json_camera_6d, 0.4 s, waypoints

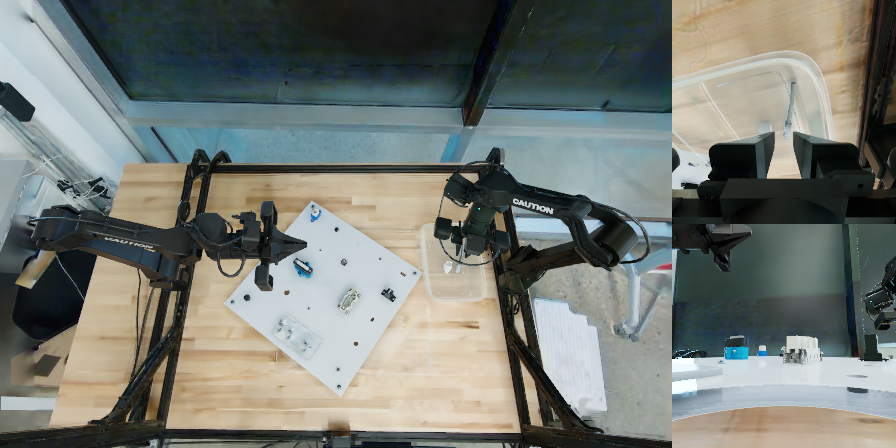R 342 78 1032, -8 71 70, 97 23 -12, 19. Camera 1027, -2 -42 -91
{"arm": {"position": [0.342, 0.078, 1.032], "rotation": [0.241, -0.670, 0.702, 0.967, 0.227, -0.116], "gripper": 0.019}}

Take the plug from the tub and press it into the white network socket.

{"arm": {"position": [0.343, 0.087, 1.042], "rotation": [0.269, -0.662, 0.699, 0.959, 0.252, -0.130], "gripper": 0.019}}
